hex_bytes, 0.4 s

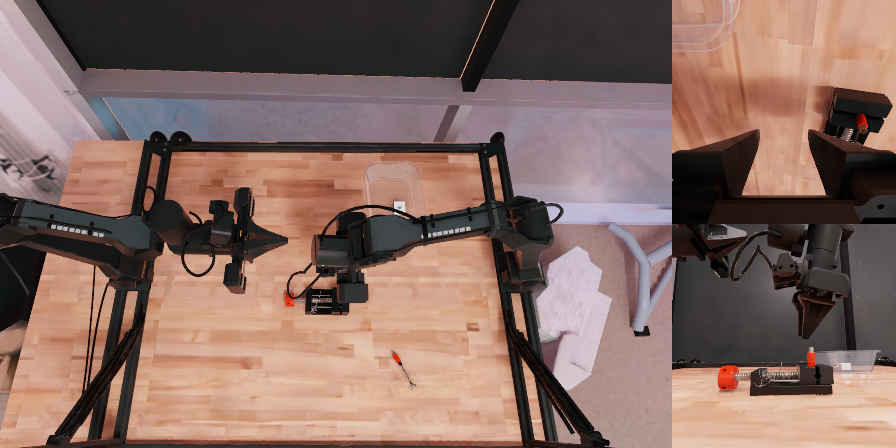R 59 944 320, -21 95 22, 2 23 -97, 47. Camera 1037, 4 92 40, 100 -4 0

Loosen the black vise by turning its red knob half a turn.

6659B280988E77A81065A
